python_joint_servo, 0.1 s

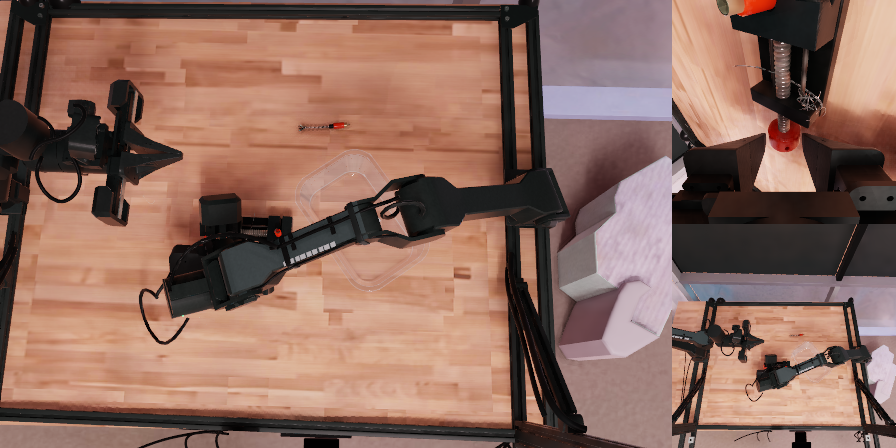R joints 18 142 115 -48 40 6, 533 60 29, 39 -55 -74, 2 81 -59, 35. Camera 319 288 1104, 1 -23 -97, -100 -3 0
arm.servo_j([0.321, 2.477, 2.007, -0.836, 0.696, 0.113])
arm.gripper.move(0.035)

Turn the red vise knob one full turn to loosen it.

arm.servo_j([0.291, 2.429, 1.948, -0.785, 0.590, 0.103])
arm.gripper.move(0.021)
